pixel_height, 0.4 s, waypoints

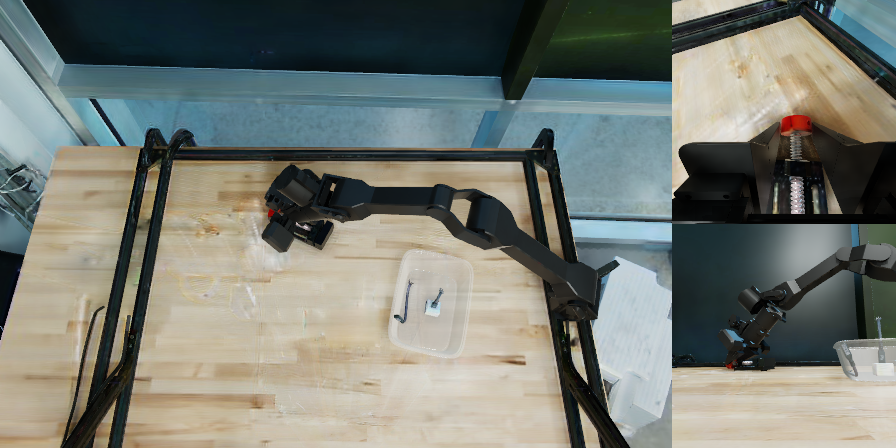R -136 1010 510, -63 72 27, 43 4 90, 33. Camera 1036, 0 90 43, 100 0 0

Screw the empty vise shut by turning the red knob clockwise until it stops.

R276214026532500485495
